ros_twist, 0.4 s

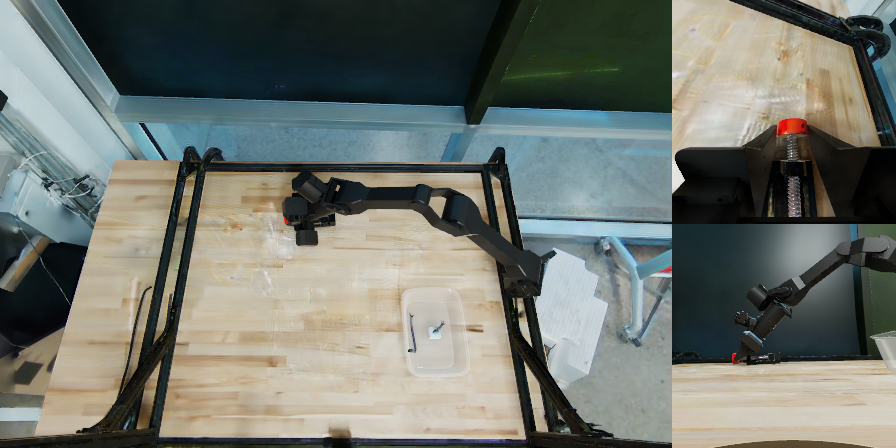R 607 -189 29, 67 -11 -73, 10 -97 24, 33. Camera 476 306 1034, 0 -43 -90, -100 -1 0

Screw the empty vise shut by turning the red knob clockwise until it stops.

twist: {linear: {x: -0.001, y: 0.002, z: -0.001}, angular: {x: -0.30, y: -0.04, z: 0.02}}
gripper: {position: 0.044}
